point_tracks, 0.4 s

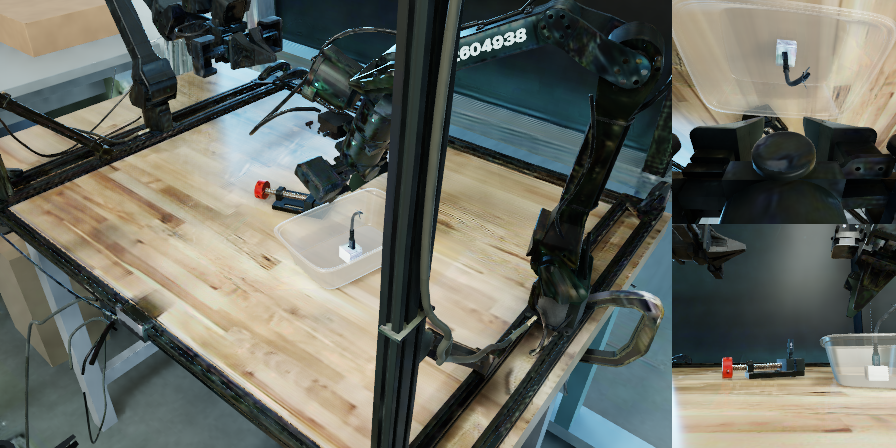R 10 -50 904, -29 55 78, -74 39 -55, 43. Camera 601, 0 -81 -58
0: (368.3, 139.4, 0.810)
1: (357.2, 184.3, 0.922)
2: (327.0, 199.2, 0.887)

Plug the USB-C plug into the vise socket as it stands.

0: (361.9, 148.8, 0.826)
1: (356.6, 196.8, 0.933)
2: (327.0, 211.9, 0.899)
